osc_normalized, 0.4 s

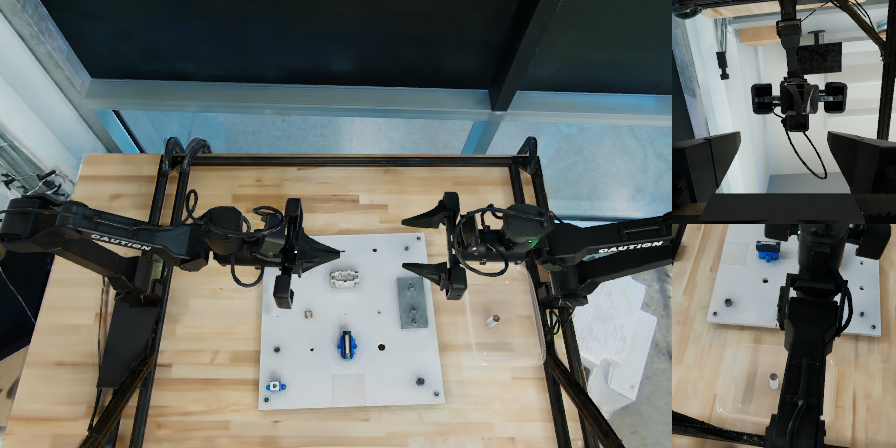R 363 -8 301, 100 -4 -5, 5 100 8, 80. Camera 487 312 1042, 0 -43 -90, -100 -1 0

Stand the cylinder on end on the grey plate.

[-0.193, 0.063, -0.151, -0.046, 0.254, 0.079, -0.05]
